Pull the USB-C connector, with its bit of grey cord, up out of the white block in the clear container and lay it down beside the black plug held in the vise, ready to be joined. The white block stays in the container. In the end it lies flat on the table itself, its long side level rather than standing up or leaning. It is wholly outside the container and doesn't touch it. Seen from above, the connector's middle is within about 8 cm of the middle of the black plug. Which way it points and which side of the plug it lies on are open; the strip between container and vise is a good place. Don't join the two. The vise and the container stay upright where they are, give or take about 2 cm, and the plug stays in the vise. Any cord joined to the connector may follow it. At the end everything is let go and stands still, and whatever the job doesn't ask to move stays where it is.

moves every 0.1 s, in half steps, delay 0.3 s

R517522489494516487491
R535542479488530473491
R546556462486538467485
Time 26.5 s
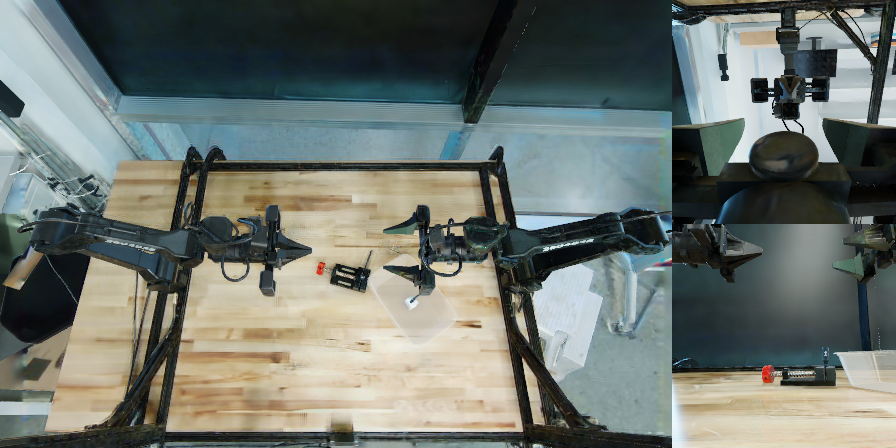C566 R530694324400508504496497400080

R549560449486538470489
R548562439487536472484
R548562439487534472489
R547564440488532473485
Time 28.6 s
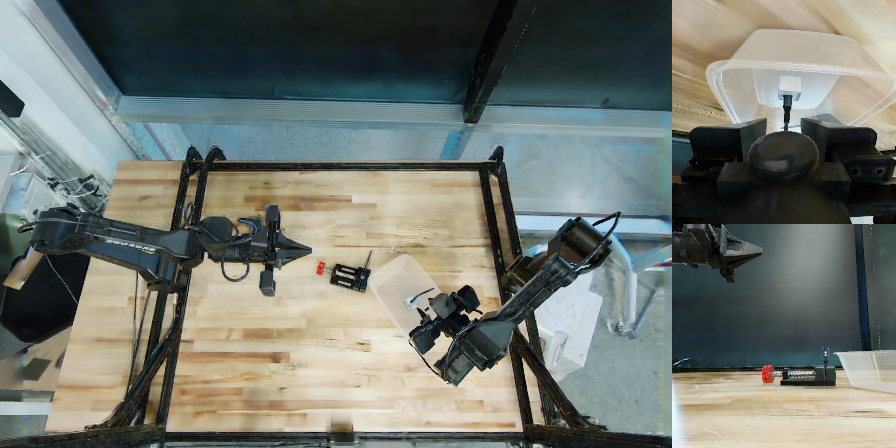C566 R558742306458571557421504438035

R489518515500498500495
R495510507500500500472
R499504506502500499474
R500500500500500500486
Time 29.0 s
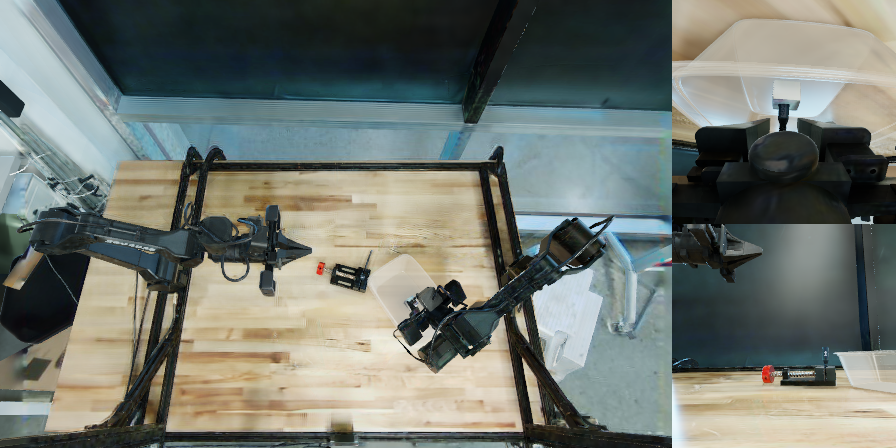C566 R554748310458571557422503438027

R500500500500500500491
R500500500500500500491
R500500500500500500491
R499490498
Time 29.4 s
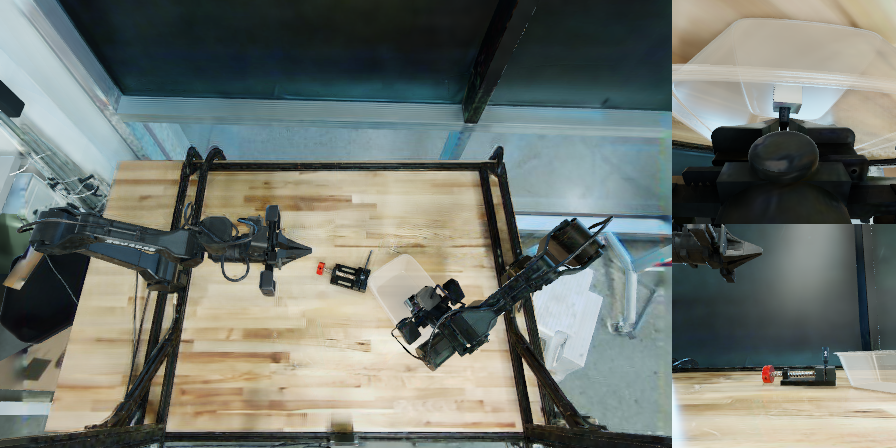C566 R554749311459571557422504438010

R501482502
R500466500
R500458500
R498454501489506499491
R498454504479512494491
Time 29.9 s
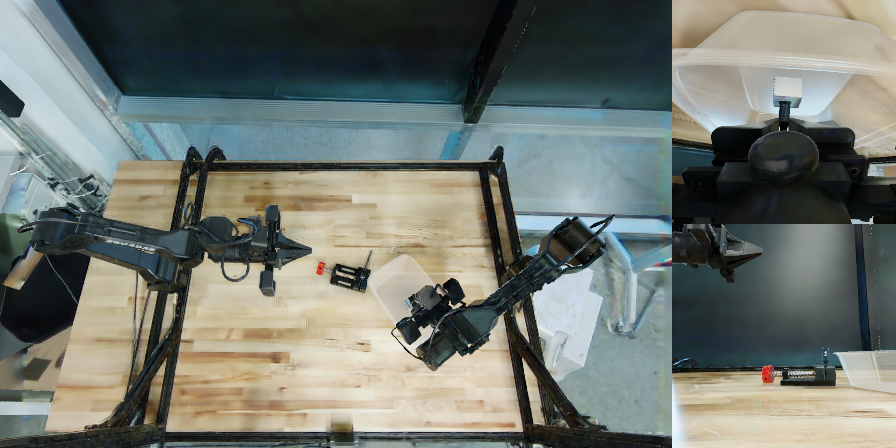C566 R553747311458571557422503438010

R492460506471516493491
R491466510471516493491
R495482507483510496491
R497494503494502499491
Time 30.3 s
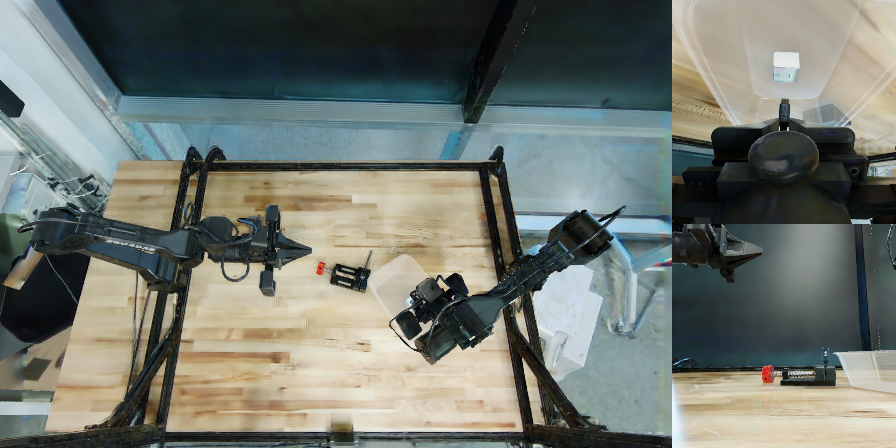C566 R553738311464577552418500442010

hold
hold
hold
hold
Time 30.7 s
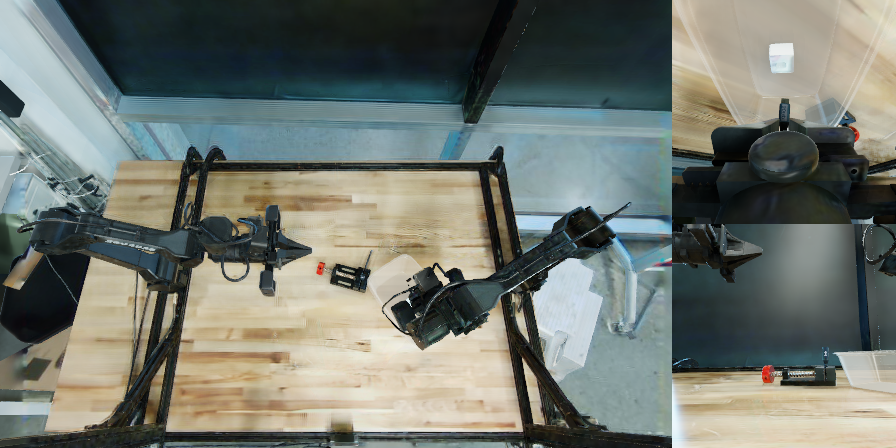C566 R552735312468583546415497447010

R482494523486510496491
R462484542471518493491
R449486558458524490491
R446490563454524489491
R449500563451526488491
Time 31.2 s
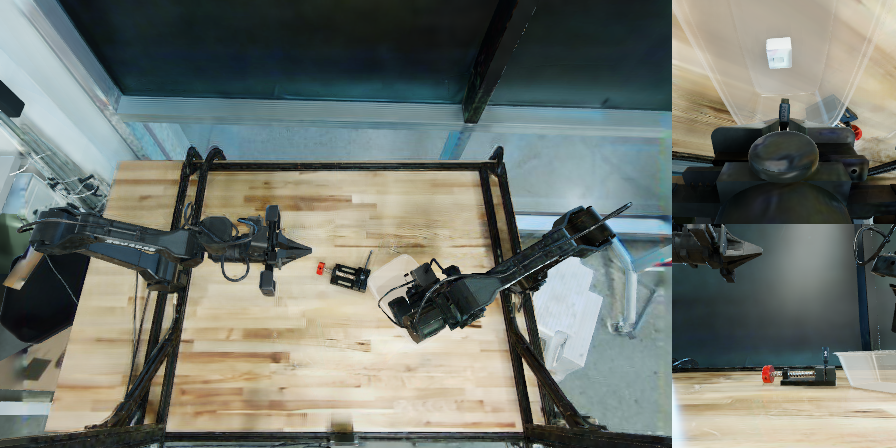C566 R550734315471586542413495452010

R450504559451526488491
R455514553451528488491
R457518549451528488491
R462528542453526487491
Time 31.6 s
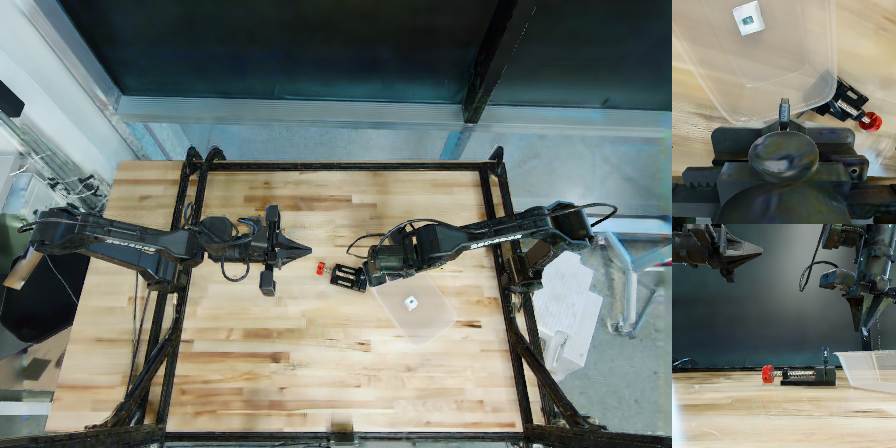C566 R539733327484597516405490471010

R463532536453526490491
R467542530451526488491
R468544527451528488491
R473552517460524489491
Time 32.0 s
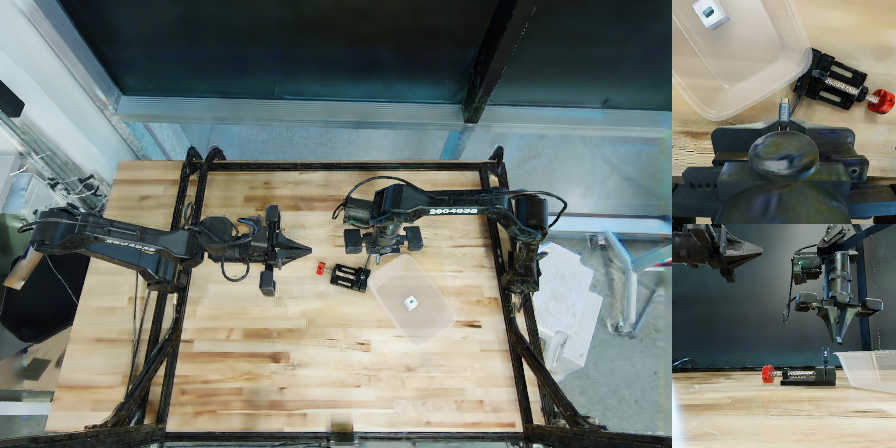C566 R531737336493599486400492495010

R475558510468518493491
R478552502482510497491
R483546498494504499491
R488532495
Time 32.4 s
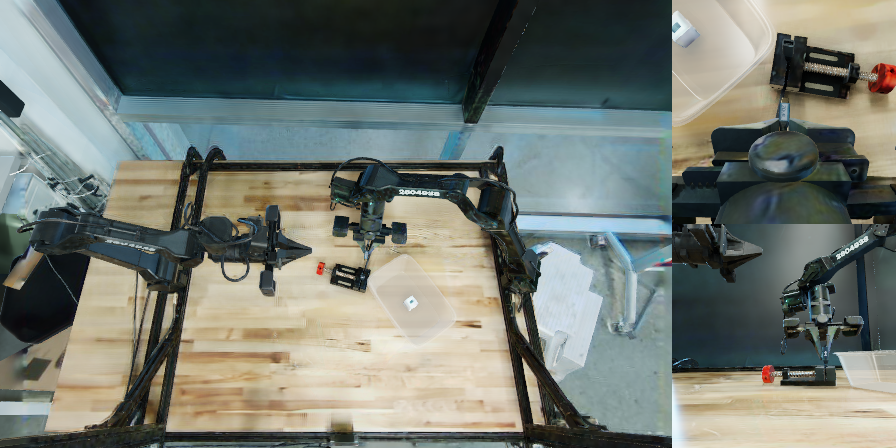C566 R525747341495591458401501514010

R495526494
R497514497
R499506498
hold
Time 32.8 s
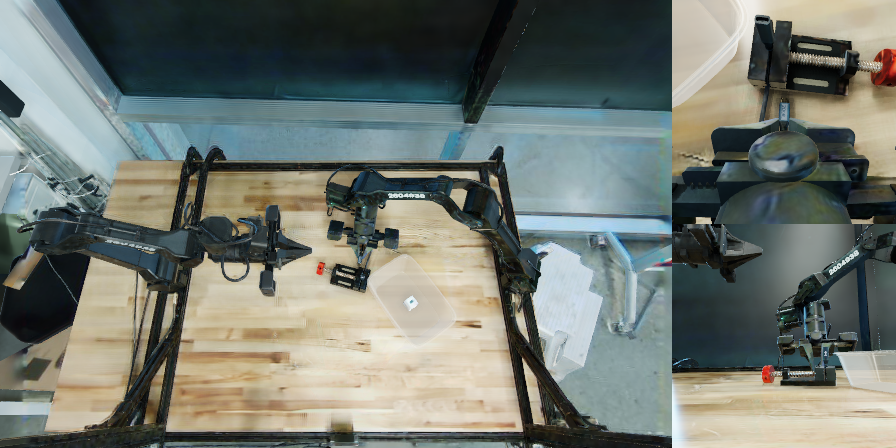C566 R522755340494589454401502517010

hold
R500500500499500498514
R500500500499500498511
R500498500500500500508
hold
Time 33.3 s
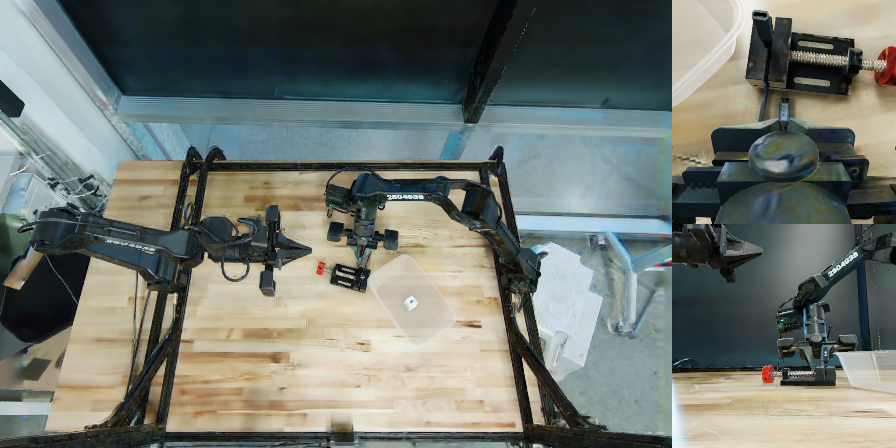C566 R522756340495589454401503517010

hold
hold
R504486505
R505472512
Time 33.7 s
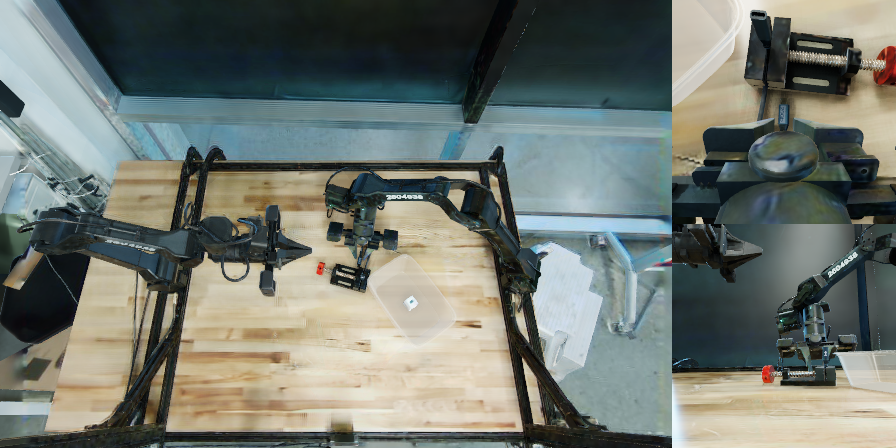C566 R521756340495588454402503517019

R512446537
R520428556
R515450540
R506484513
hold
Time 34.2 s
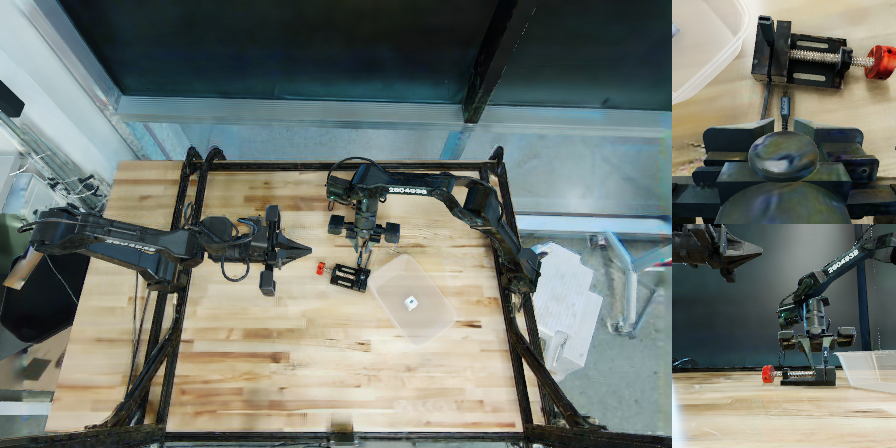C566 R523749345495588454402503517019

hold
hold
hold
hold
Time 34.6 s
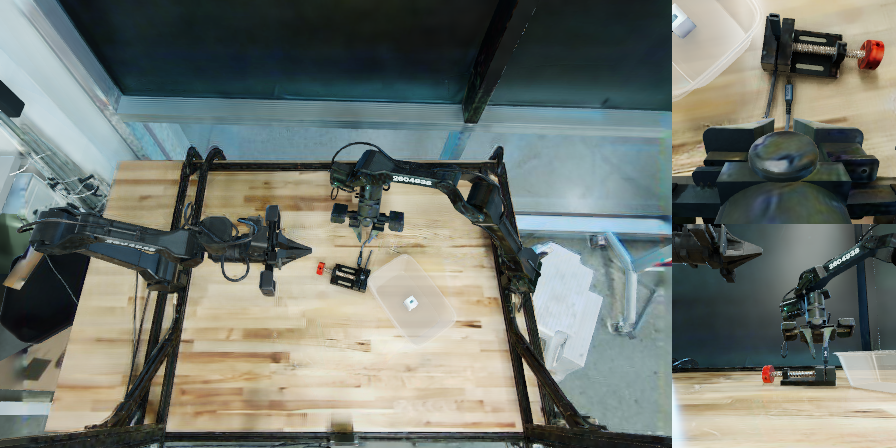C566 R524745348495588454401503517019

hold
hold
hold
hold
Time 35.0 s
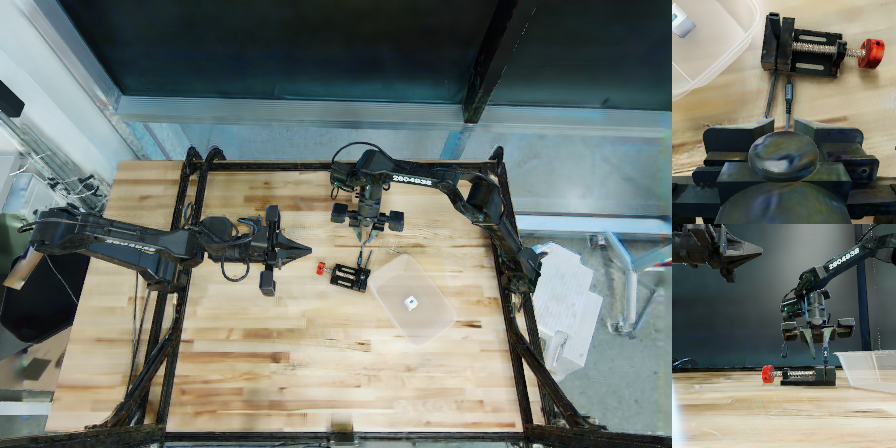C566 R524745348495588454401503517019

hold
hold
hold
hold
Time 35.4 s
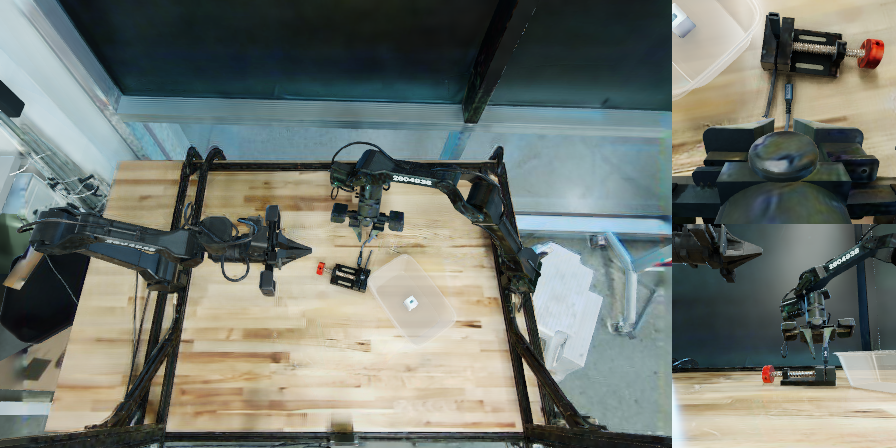C566 R524745348495588454401503517019

hold
hold
hold
hold
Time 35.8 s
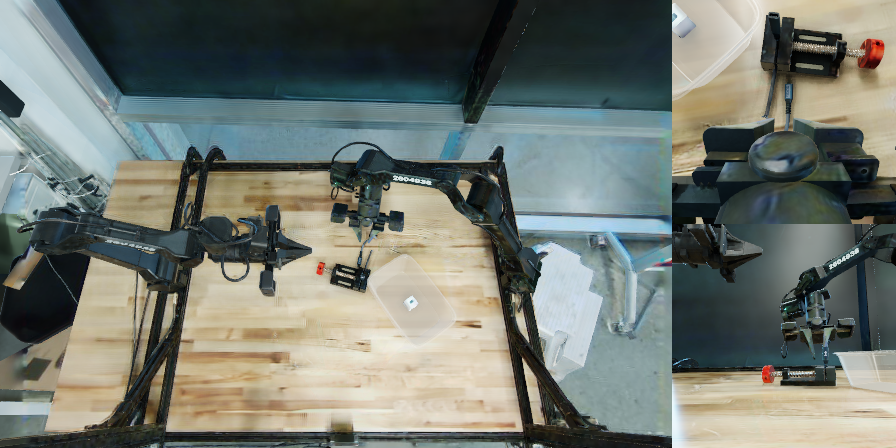C566 R524745348495588454401503517019

done
